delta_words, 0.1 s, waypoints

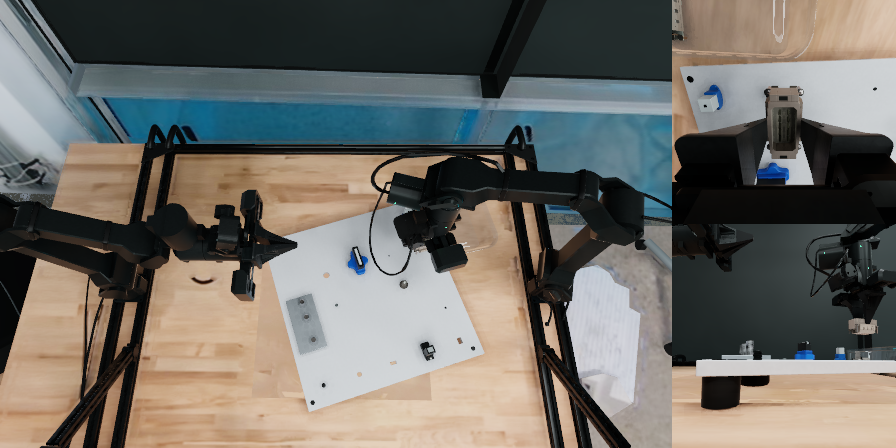R 198 903 382, 1 100 1, 26 0 -97, 27. Camera 1030, 0 91 42, 100 0 0

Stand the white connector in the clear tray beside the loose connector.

R right 32 away 54 tipaway 1 ccw 3 tipleft 1 close 13
